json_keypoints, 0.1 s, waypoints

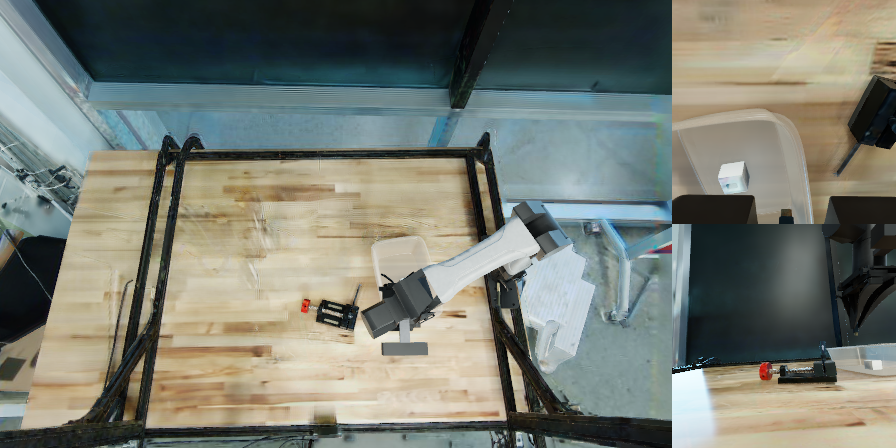R 303 70 112, 5 -15 -99, 100 0 5, 8. Camera 448 308 1067, -2 -39 -92, -100 1 1
{"arm": {"points": [296.8, 88.2, 230.6, 288.6, 70.2, 111.4, 316.8, 70.3, 112.8]}}

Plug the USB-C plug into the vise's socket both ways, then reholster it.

{"arm": {"points": [257.5, 66.3, 217.3, 258.2, 45.9, 98.6, 278.1, 47.4, 100.1]}}
